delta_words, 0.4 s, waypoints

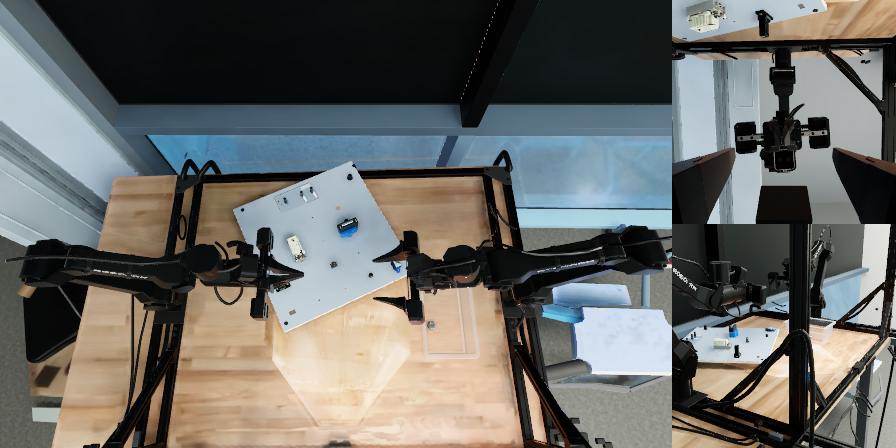R 63 840 217, -96 26 1, -1 -2 -100, 78. Camera 1079, -3 92 38, 100 3 0

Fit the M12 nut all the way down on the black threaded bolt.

R right 78 down 48 near 31 tipnear 1 cw 1 tipright 33 close 26
